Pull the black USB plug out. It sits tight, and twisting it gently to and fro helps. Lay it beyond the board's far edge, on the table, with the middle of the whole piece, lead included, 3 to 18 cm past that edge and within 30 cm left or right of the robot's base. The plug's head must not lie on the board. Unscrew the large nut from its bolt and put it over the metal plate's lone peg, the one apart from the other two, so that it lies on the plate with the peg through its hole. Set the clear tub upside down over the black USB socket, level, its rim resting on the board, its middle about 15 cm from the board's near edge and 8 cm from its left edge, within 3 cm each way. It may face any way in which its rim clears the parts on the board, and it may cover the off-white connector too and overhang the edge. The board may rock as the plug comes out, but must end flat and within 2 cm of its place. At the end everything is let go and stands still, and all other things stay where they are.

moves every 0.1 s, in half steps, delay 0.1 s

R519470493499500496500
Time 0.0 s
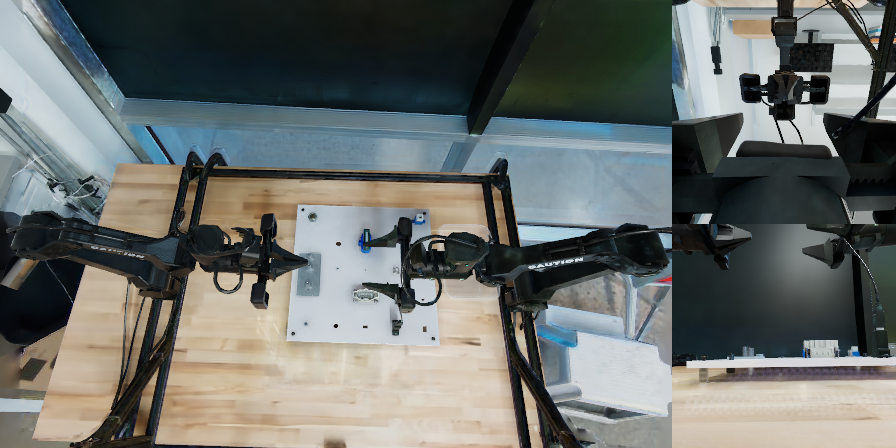C565 R519683314400508504496501400080

R537440488500500494500
R556460480499500491491
R565496478499500489491
R561514477500500487494
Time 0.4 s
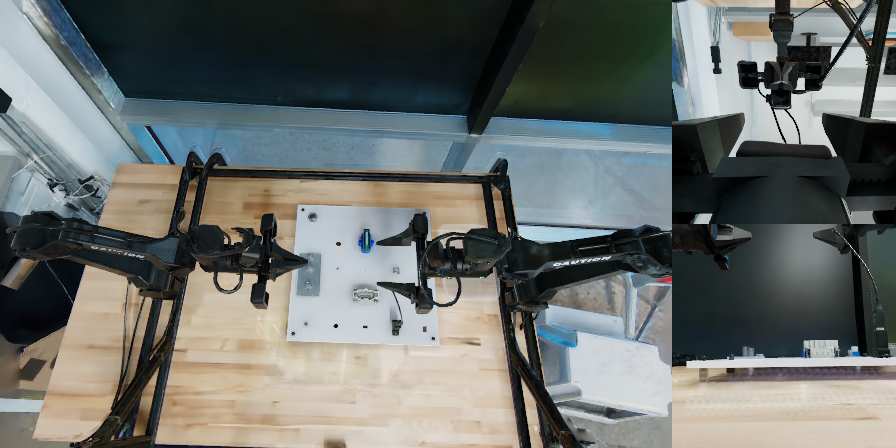C565 R528677310401513503497501400073

R558522476500500487490
R560528475500500487491
R551526478499500489494
R543536478499500489493
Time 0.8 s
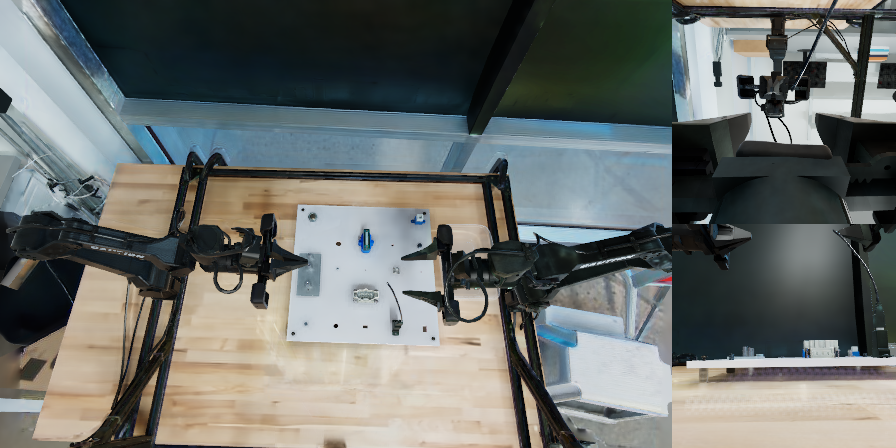C565 R539681305402521503497502400064

R539550476500500487493
R530548478499500489496
R519552481499500489493
R513562479499500489494
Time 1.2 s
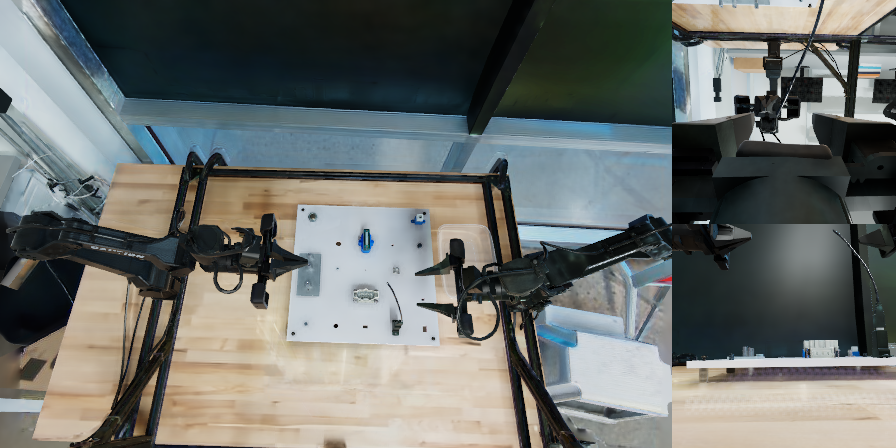C565 R546690301404528503498502400055

R512564481499500489500
R510568480499500491494
R508570480500500492494
R508568481500500492500
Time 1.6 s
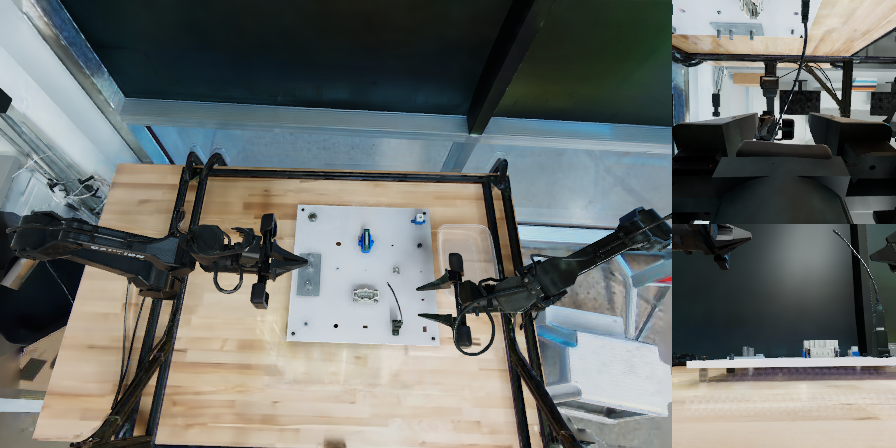C565 R548703297406534502498502400047

R507568485500500492495
R504568489500500494495
R501566490
R502540494
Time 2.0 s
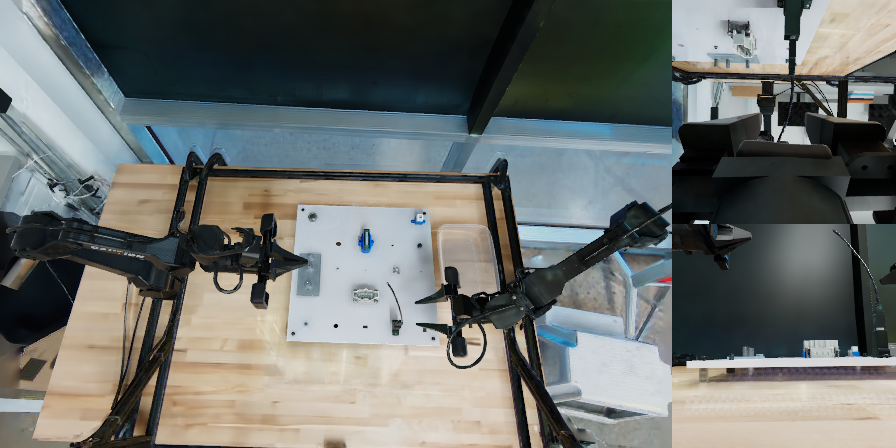C565 R549717294407538502499502400042

R501532498
R501534498
R501534498499500497500
R501528498
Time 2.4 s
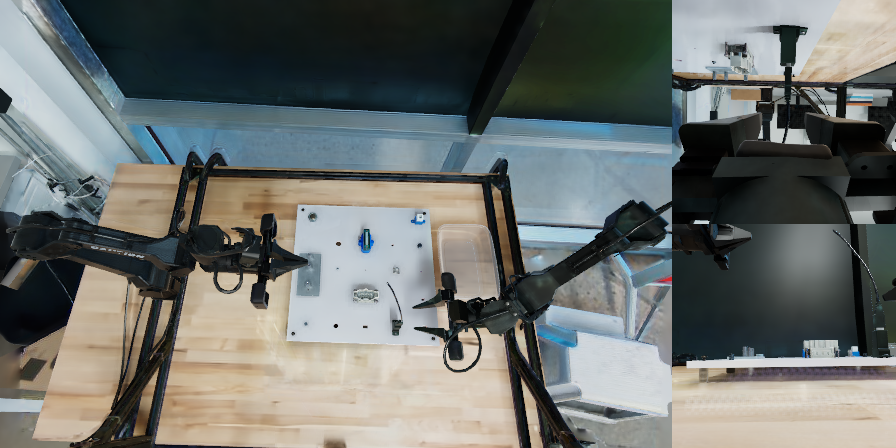C565 R549722294407538502499502400042

R499522497
R501516498
R500514500
R500516500
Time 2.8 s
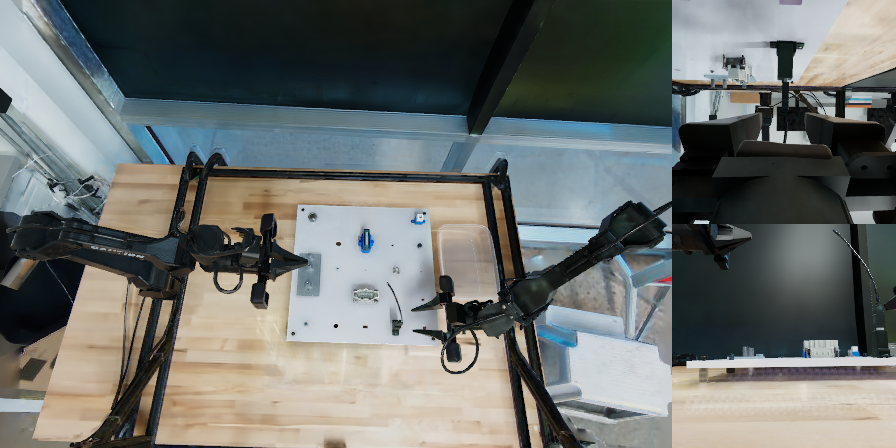C565 R550726293408539502499502400042

R500514500
R498512499
R500510500
R500506500
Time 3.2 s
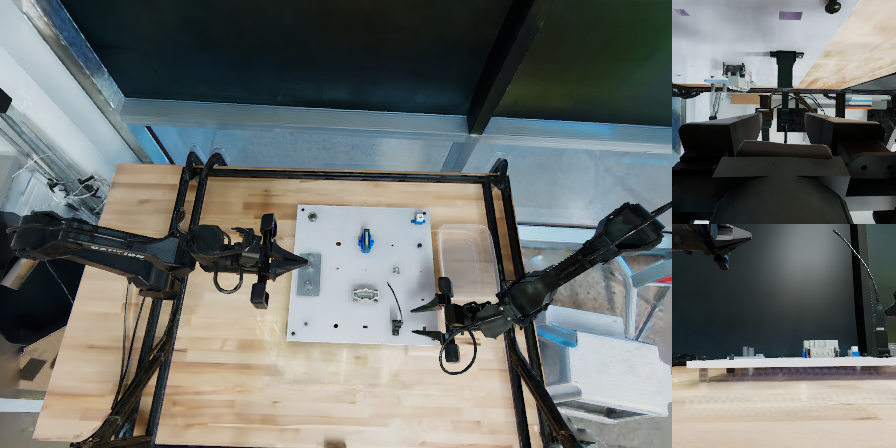C565 R549728293408538502499502400042

R502504501
hold
hold
hold
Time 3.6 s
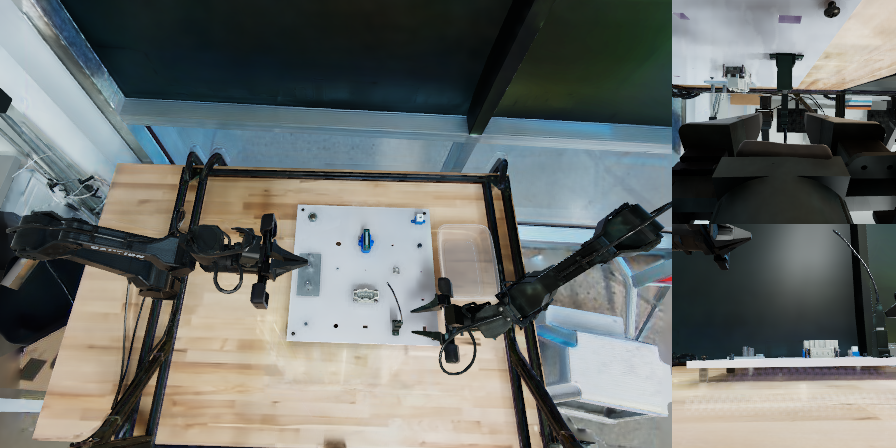C565 R549728293408539502499502400042

hold
R485508502501500498491
R472512502501500498491
R468508501500500500495
R484504499
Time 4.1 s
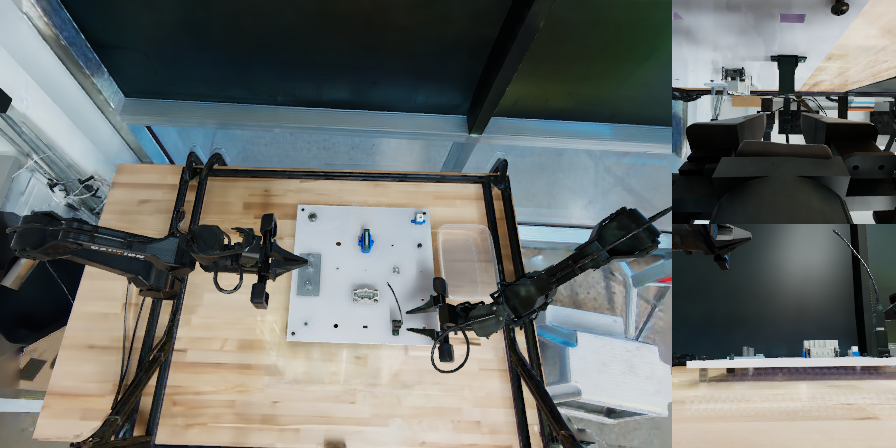C565 R545730293408540502498501400034

R487504500500500500495
R484504497500500500495
R484504499
R486504498
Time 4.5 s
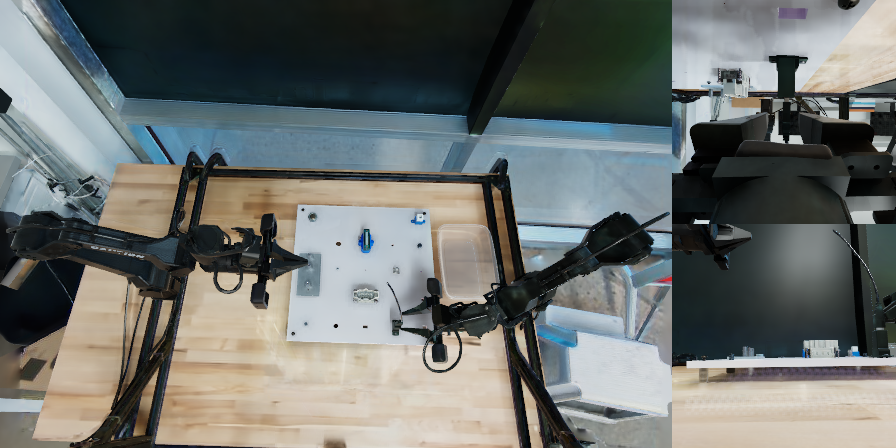C565 R543731293408540502498501400030

R486502498
R486502498
R488504498
R492502500
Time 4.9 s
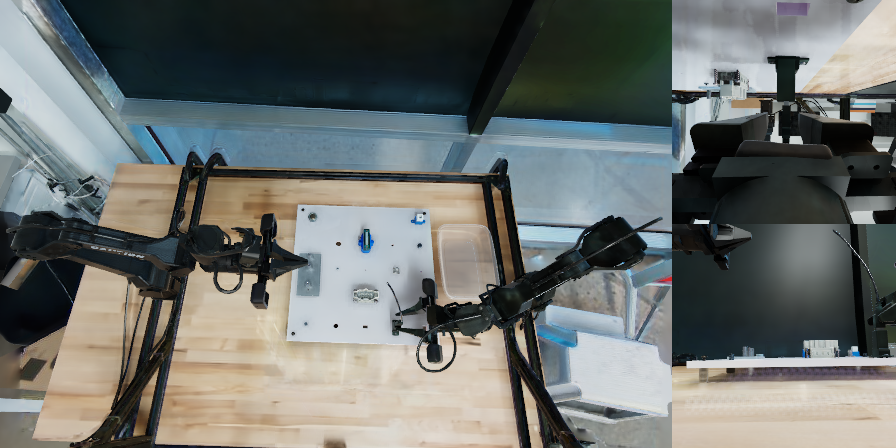C565 R540732293408540502498501400030

R496498499499500502495
R498498499500500500495
hold
hold
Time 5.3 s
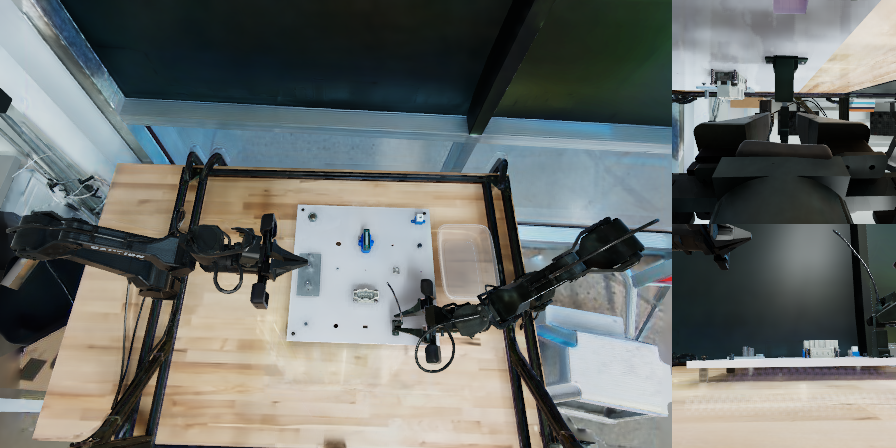C565 R540732293408540503498502400026

hold
hold
R500502500500500500475
R500502500500500500475
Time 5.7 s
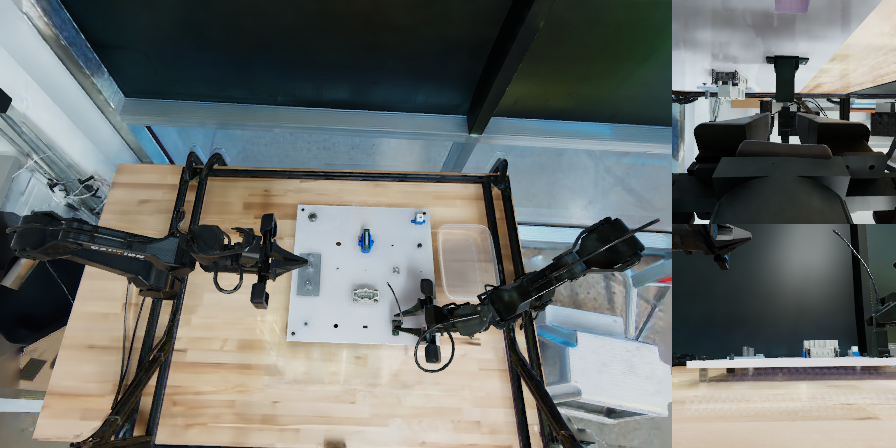C565 R540732293408540503498501400014

R500500500500500500487
R500500500502500501494
R500500500500500500494
R500500500500500500494
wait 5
R500498500500494500494
R500498500500488500494
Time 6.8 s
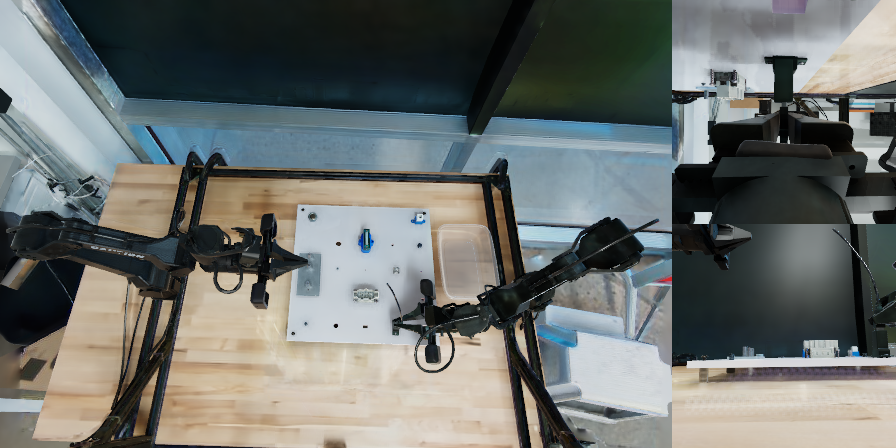C565 R540732293408540501499501400007

R500494500500502500494
R499492502500522500494
R500492500500506500494
R499490497499482502494
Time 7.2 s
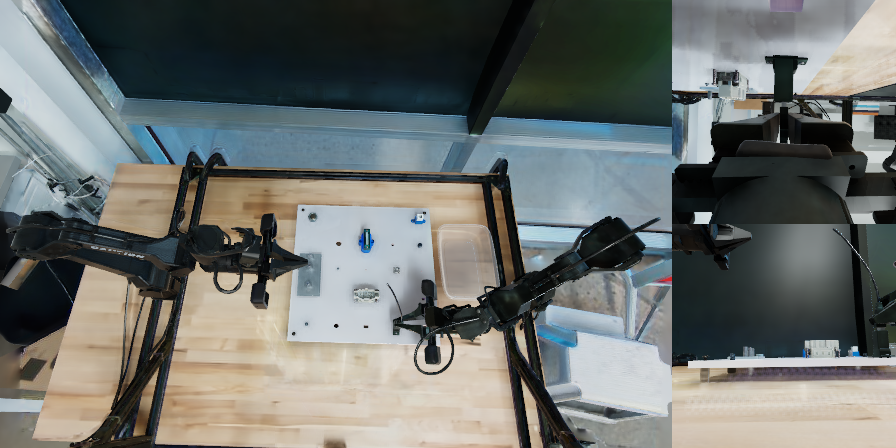C565 R541732294409541506494502400007

R498488499499494502494
R498488499499518502494
R496484499499506504494
R495484496499480504494
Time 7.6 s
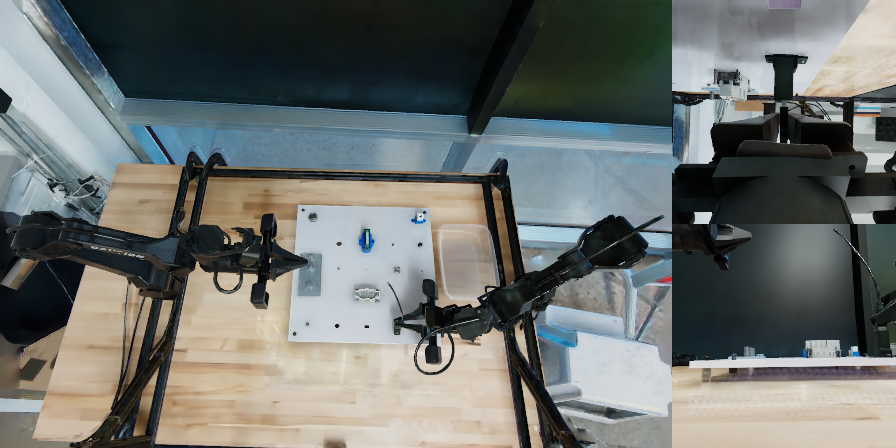C565 R541732294410542507494503400007

R494484498499490504494
R496484499499514504494
R494476498499512504494
R494472498499498504494
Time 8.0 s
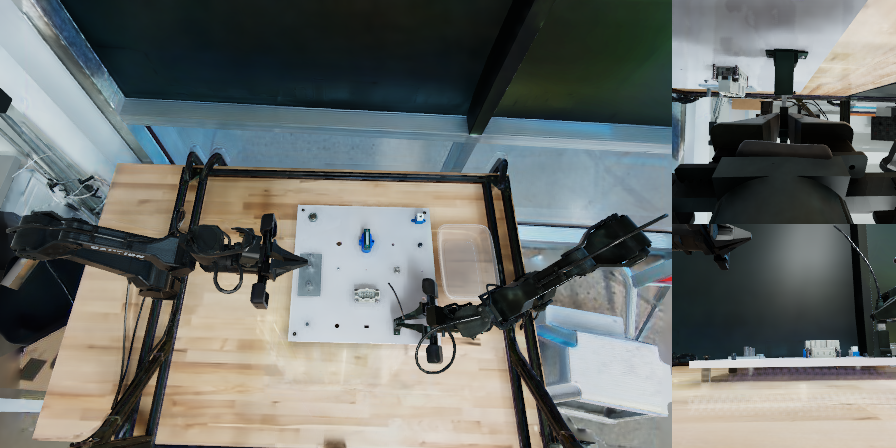C565 R540728294408539506495502400007

R499472497500492500494
R501464498
R500474500
R500492500
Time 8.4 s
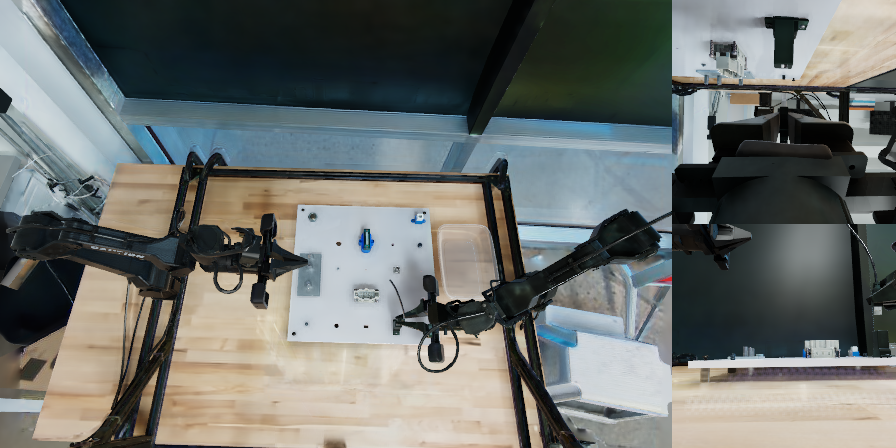C565 R540723293408540503498503400007

hold
hold
hold
R477496487486502491494
R453490477473506485494
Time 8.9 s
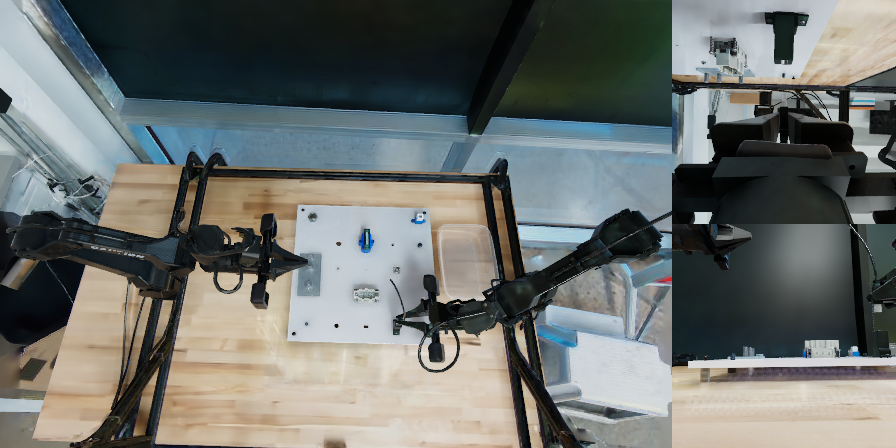C565 R538723293409541503497501400007

R442486470466508481494
R442490470468508482494
R442490470468508482494
R442492470467508479494
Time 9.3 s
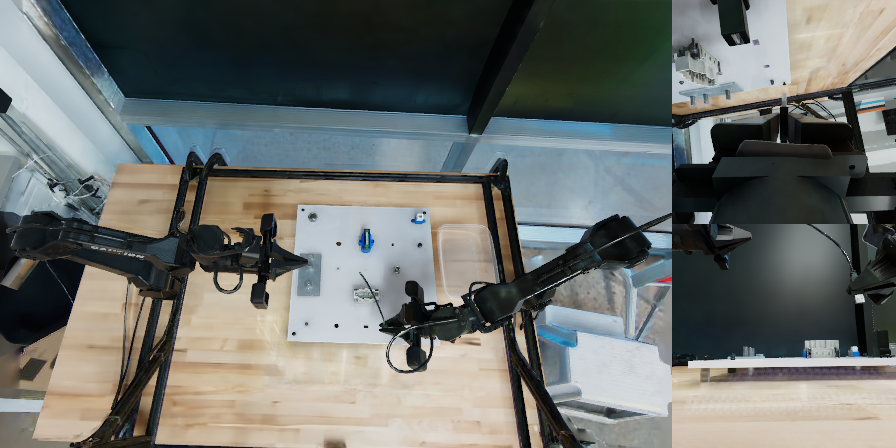C565 R527721286415553498489479403007

R440494469467508479494
R440496469469508480494
R437500466468506482494
R433502467468508482494
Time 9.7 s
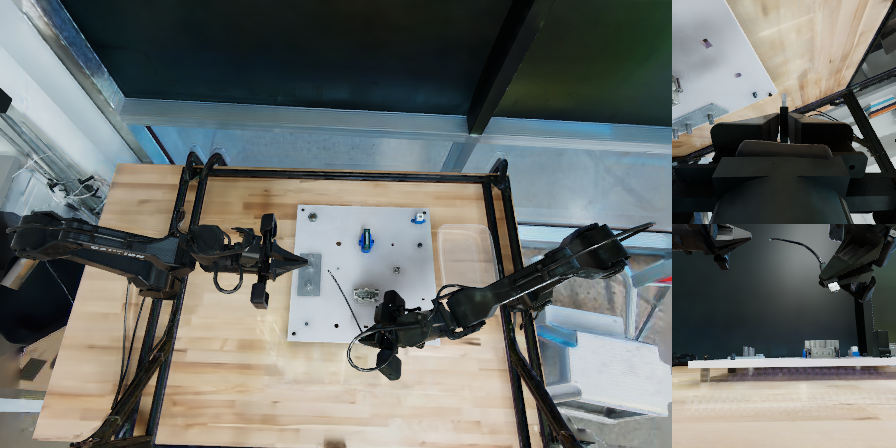C565 R515721280424564491479461410007

R458502479481504488494
R460506479481504488494
R448512473476506484494
R456508478481504488494
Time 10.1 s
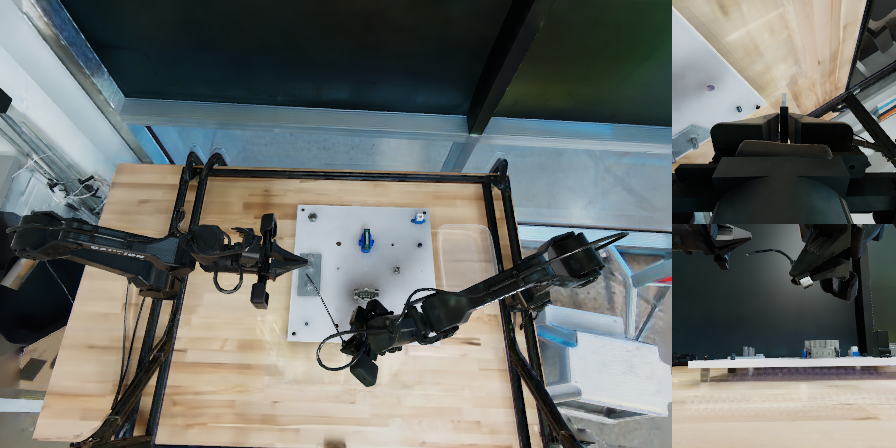C565 R505723275430569483470450419007

R456512478481504488494
R446516473477506487494
R451514475479504487494
R453518475481506488494
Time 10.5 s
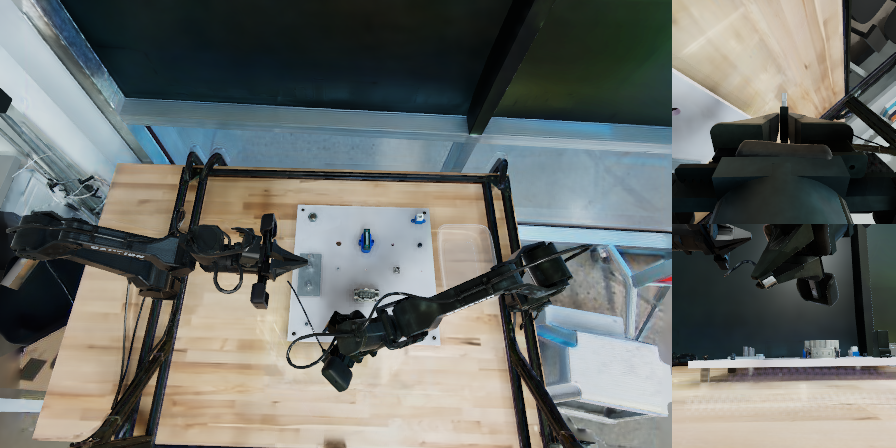C565 R496726270436573476461442429008

R446520471479504485494
R448516473479504487494
R448518471479504487494
R442522472477506487494
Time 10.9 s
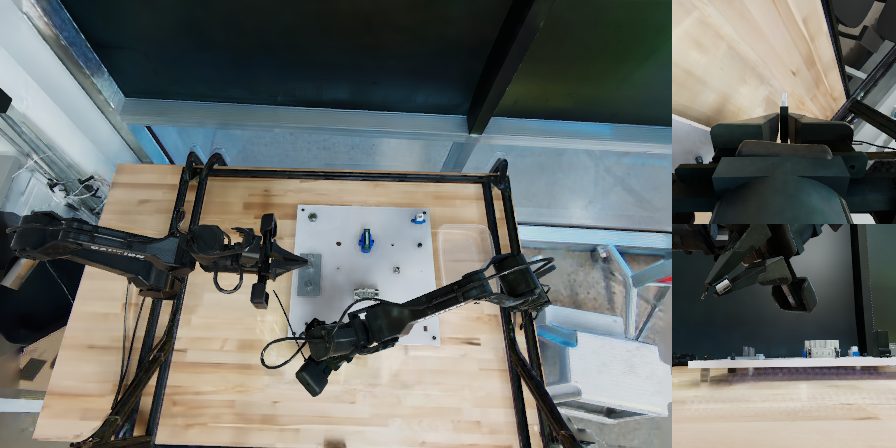C565 R484730264442575468452437439008

R448520473479506487494
R449522476479506487494
R444528472479504487494
R457522476484504491494
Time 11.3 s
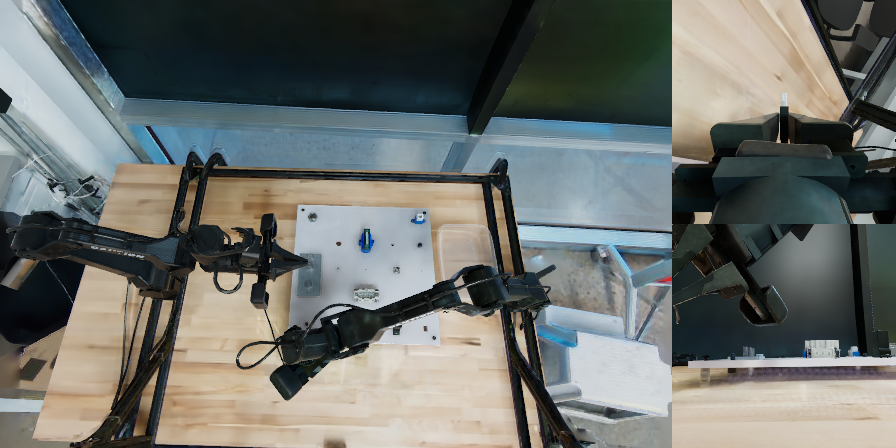C565 R475735259446575461445434450008

R467526484489502495494
R474534488493502496494
R475534492493502496494
R485518495
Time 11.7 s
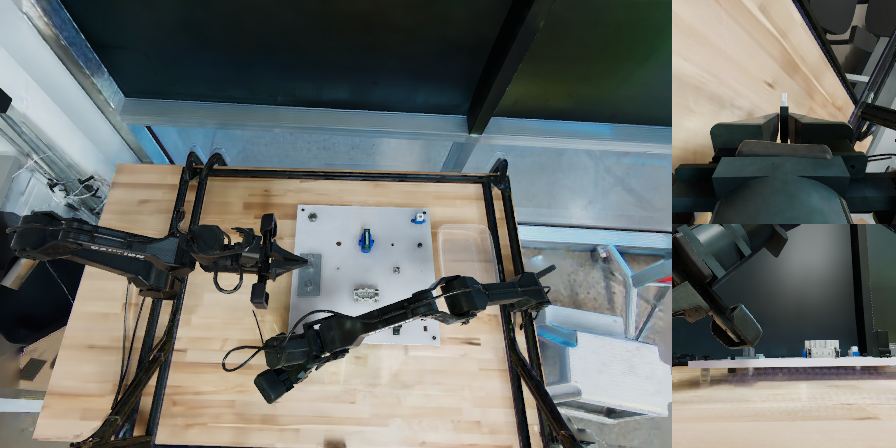C565 R469743256449574457441433455008

R491516495
R492518498
R492520498
R494516500
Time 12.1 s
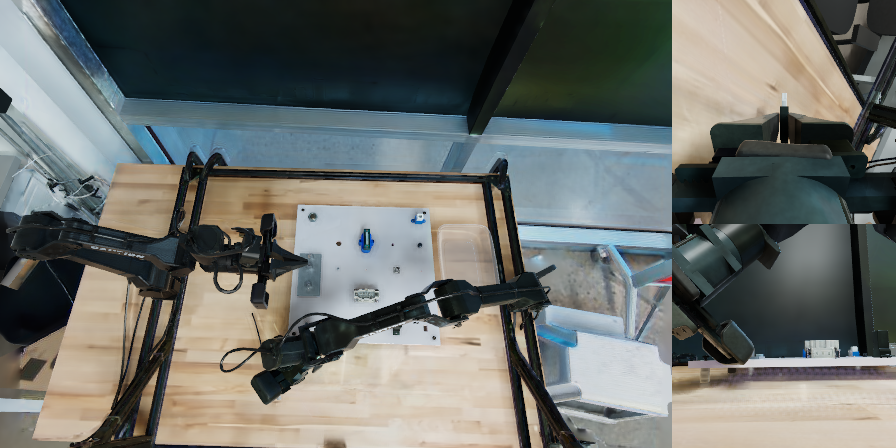C565 R468746256449574457440433455008

R494510500
R496512499
R494510498
R496512499
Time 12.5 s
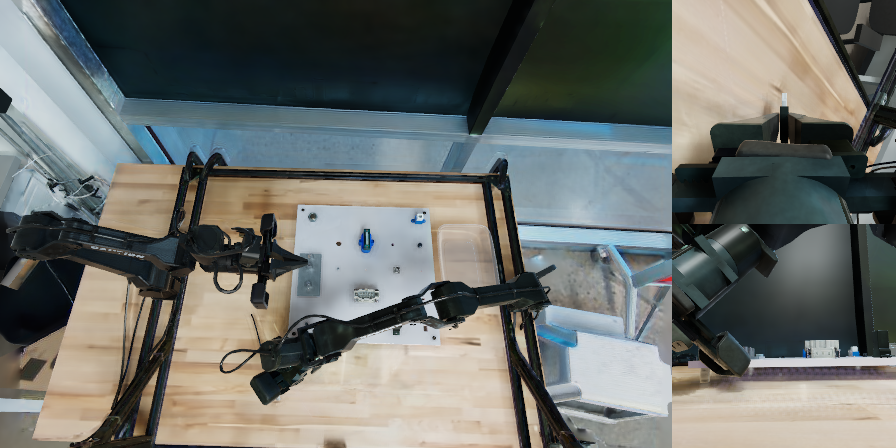C565 R467748255449574457440433455008

R496510499
R498504499
hold
hold
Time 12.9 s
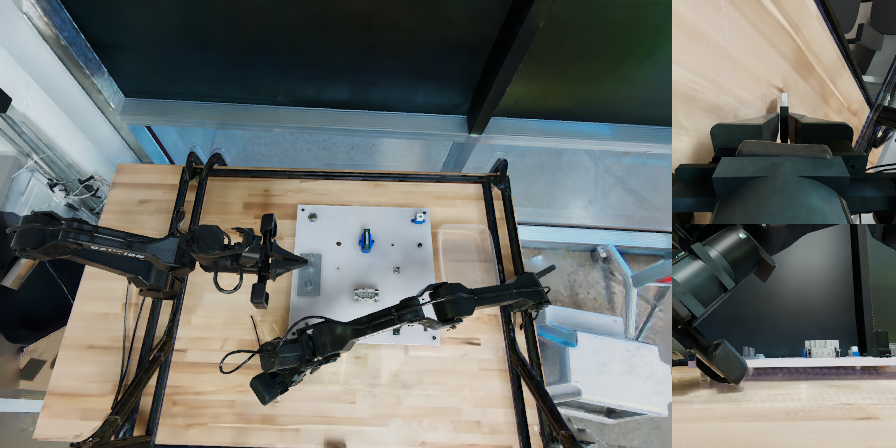C565 R467750255449574457440433455008

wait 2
R498498499500500500517
R500500500500500500517
R500498500500500500514
hold
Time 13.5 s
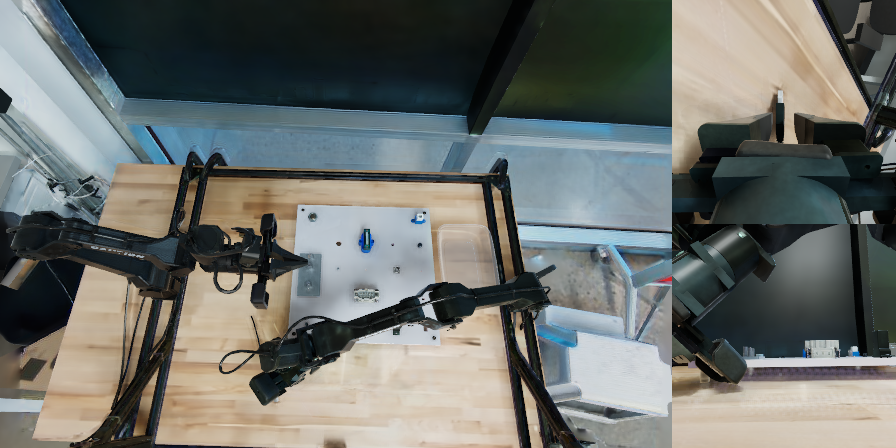C565 R467749255449574457440433456023

hold
hold
hold
R522466515
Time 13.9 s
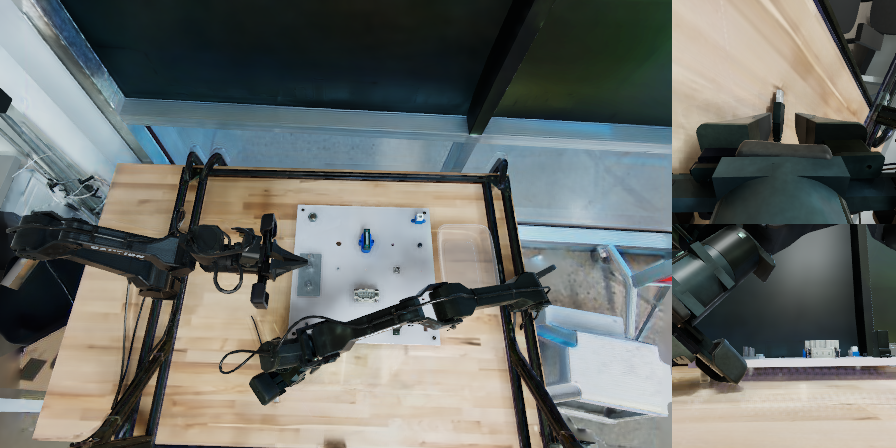C565 R467749255449574457440433456023

R542428534504502499500
R551432545513506500500
R548452548521508500500
R540478540521508498500
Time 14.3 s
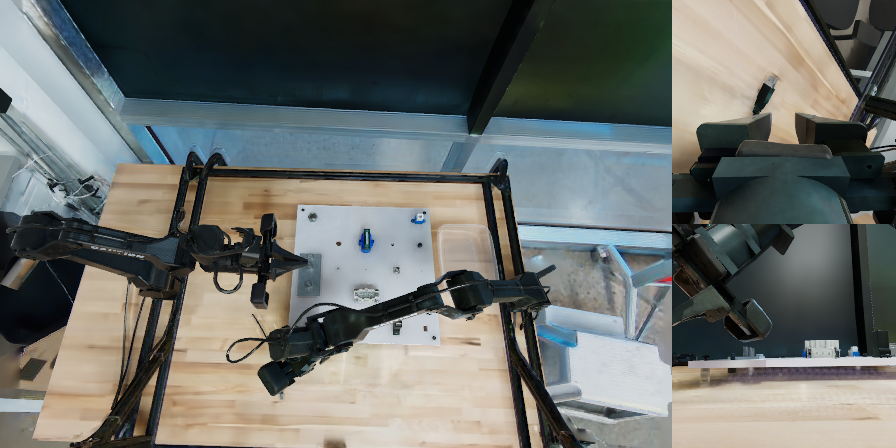C565 R475737263448577464439436453023

R540478541521508498508
R546478548526510498508
R543482543524510497505
R540482546524510497505
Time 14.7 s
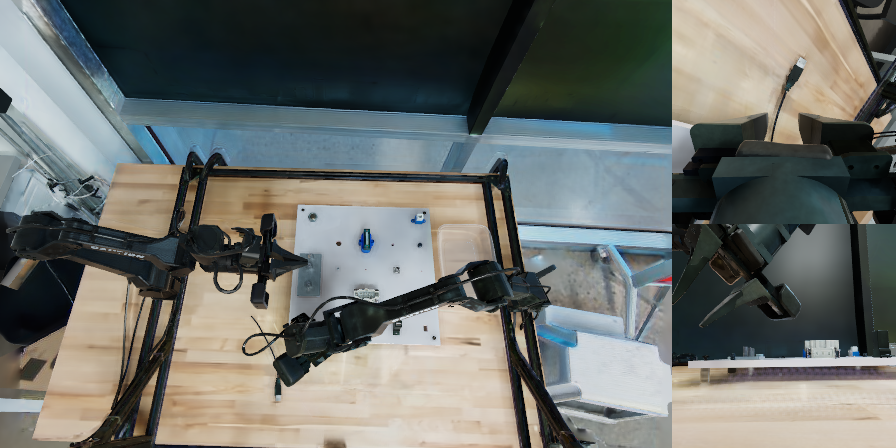C565 R484732272447583482435447446031

R543480551524510497505
R540482546521508498500
R537484551520508498505
R536486559520508498500
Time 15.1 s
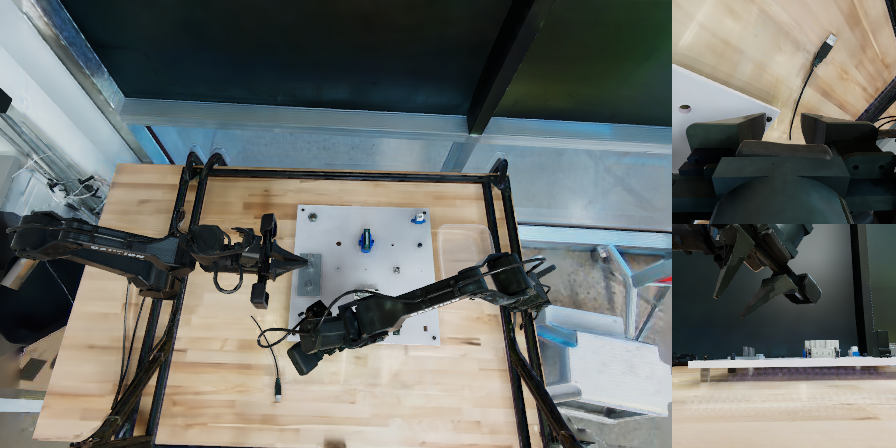C565 R492728282448585496432456442037

R533486556518508497500
R530490558514508496500
R531490562511508497500
R528492565511508497500
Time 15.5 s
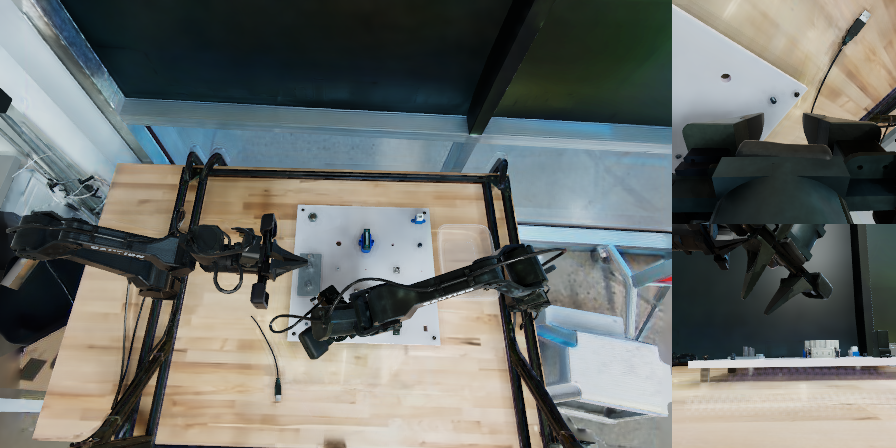C565 R497726292450586506428462441038

R525494568509506497500
R522496570507506498500
R524498572507506498500
R514498542
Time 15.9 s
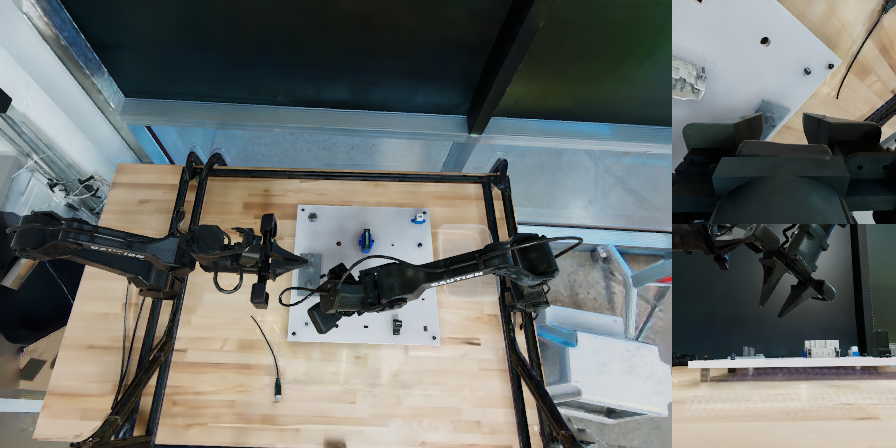C565 R502725306452587513425467443038

R512498543503502499500
R515500559503504497500
R519500575503506497500
R512498548
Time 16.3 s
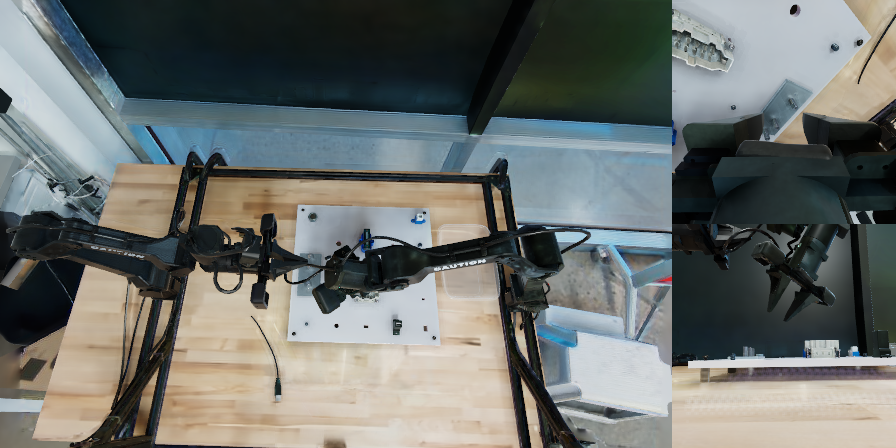C565 R504725317453587516423469444038

R507502546505504497500
R505504560507504498500
R504504575509506497500
R500508575511506497500
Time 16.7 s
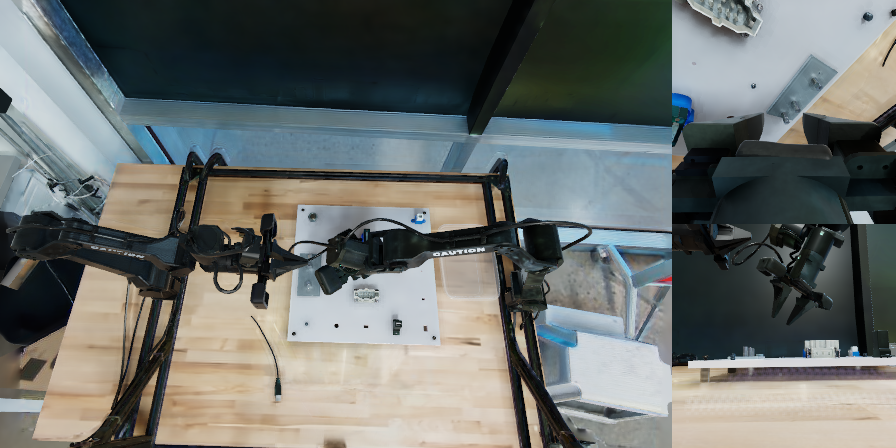C565 R505726329455587520421472445038

R491512570515506498500
R490512568516506496500
R481514567518506497500
R476518566520506496500
